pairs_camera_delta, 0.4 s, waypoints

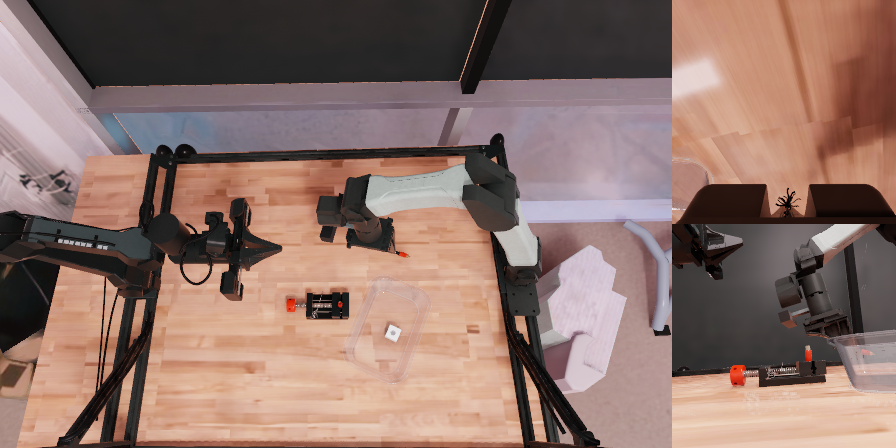R 134 62 1079, 20 44 88, 26 -89 38, 3. Camera 1072, -1 -40 -92

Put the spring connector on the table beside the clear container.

position x=+2 y=+16 z=+31 rotation rx=-2.3 ry=+6.2 rz=-1.8 grip=-3
